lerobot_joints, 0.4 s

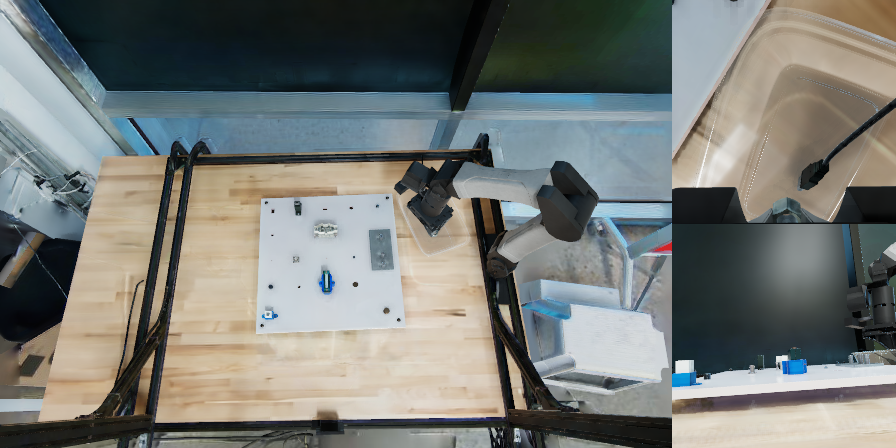R joints -35 83 47 -51 -1 17, 165 -100 39, 5 -2 -100, -79 -62 -2, 20. Camera 432 317 1076, 0 -40 -92, -100 2 -1
{"j1.pos": -35.3, "j2.pos": 83.1, "j3.pos": 47.1, "j4.pos": -51.0, "j5.pos": -0.5, "j6.pos": 16.7, "grip.pos": 28}

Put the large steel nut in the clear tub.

{"j1.pos": -35.5, "j2.pos": 85.5, "j3.pos": 43.0, "j4.pos": -47.4, "j5.pos": -0.1, "j6.pos": 17.0, "grip.pos": 0}
